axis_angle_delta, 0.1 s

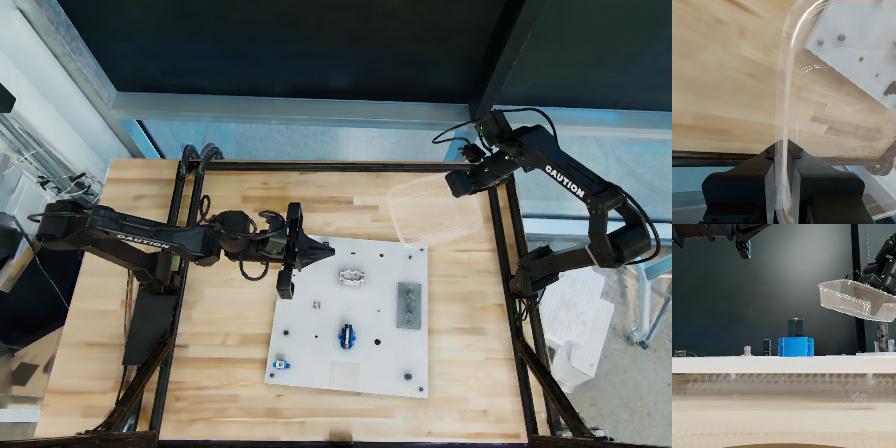R 181 -203 159, 44 0 -90, 81 44 40, 1. Camera 482 304 1059, 0 -42 -91, -100 -1 1

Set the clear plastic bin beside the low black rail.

position: 0.6 -2.2 -1.4; rotation: 0.00 -0.03 -1.00 13.5; gripper: 0.0
